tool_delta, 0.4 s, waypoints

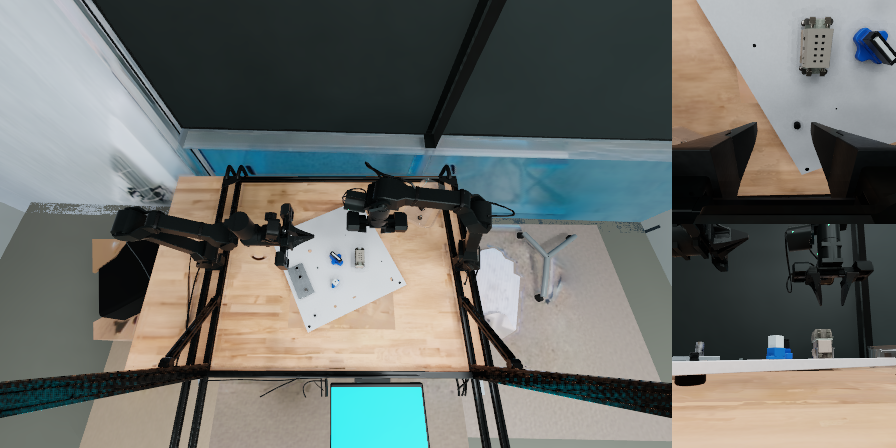R 121 859 366, 0 100 -1, -100 0 3, 47. Camera 1025, -1 91 42, 100 1 0

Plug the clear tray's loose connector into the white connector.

done
